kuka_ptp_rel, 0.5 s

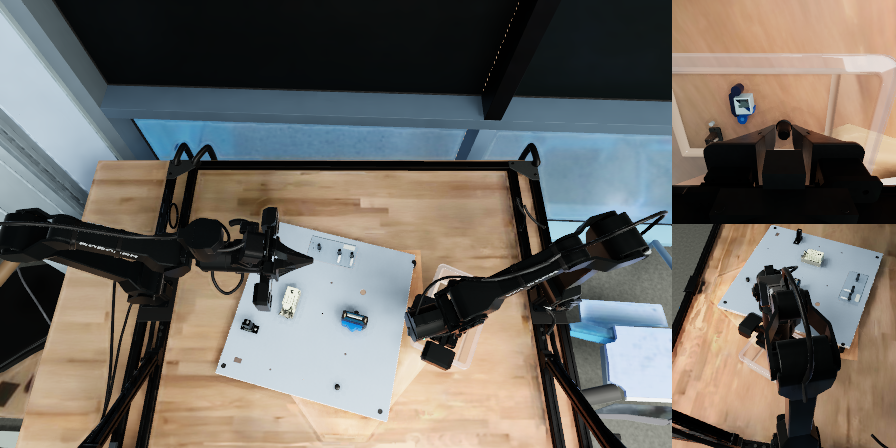R joints 19 94 52 -48 1 42, 244 82 30, 0 -1 -100, 40 92 -1, 15. Camera 470 309 1046, 2 -43 -90, -100 -2 -1

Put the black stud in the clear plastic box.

PTP_REL {A1 -0.08, A2 1.16, A3 -1.40, A4 2.57, A5 0.00, A6 -0.09}
GRIP(0.0)
